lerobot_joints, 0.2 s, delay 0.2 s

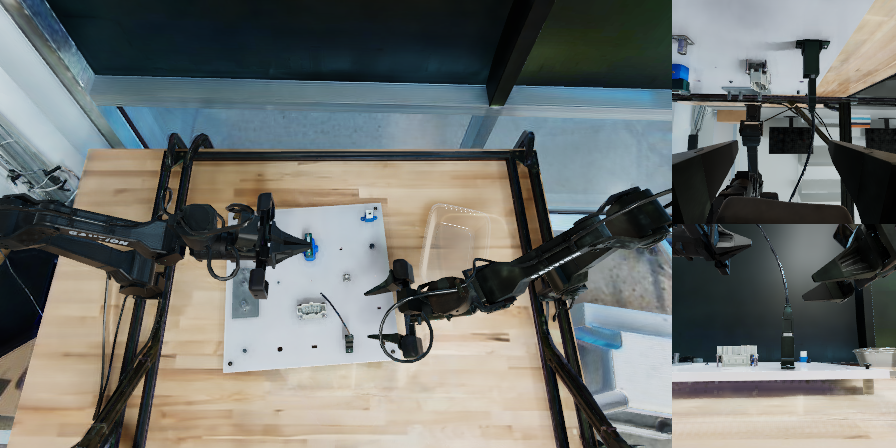R joints 18 87 37 26 15 5, 416 86 149, 91 3 -42, -4 100 -1, 80. Camera 486 304 1036, 0 -42 -91, -100 1 0
{"j1.pos": 17.8, "j2.pos": 86.6, "j3.pos": 36.7, "j4.pos": 25.6, "j5.pos": 14.8, "j6.pos": 5.0, "grip.pos": 100}

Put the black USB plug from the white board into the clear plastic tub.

{"j1.pos": 21.9, "j2.pos": 94.4, "j3.pos": 40.2, "j4.pos": 22.8, "j5.pos": 16.5, "j6.pos": 8.3, "grip.pos": 100}
